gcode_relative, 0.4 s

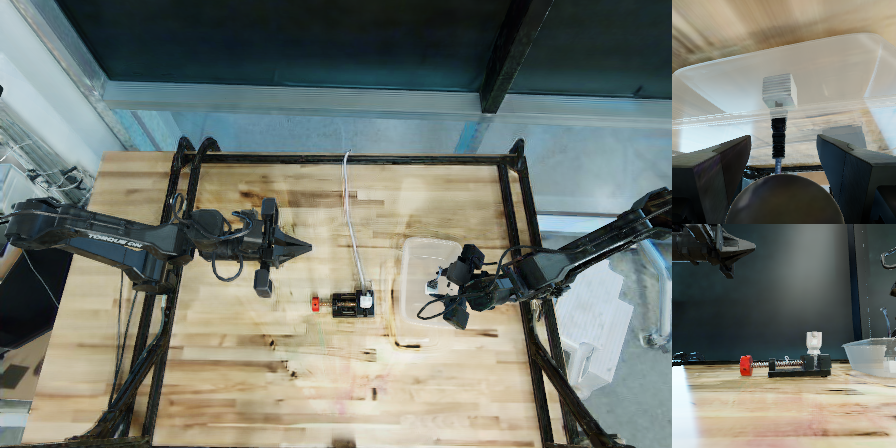R 246 11 61, 65 -24 -72, 36 93 1, 53. Camera 477 303 1040, 1 -41 -91, -100 -2 0

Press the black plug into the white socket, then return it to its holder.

G91 G1 X4.8 Y-1.8 Z-9.2 A0.2 B0.1 C-0.3 S31.5
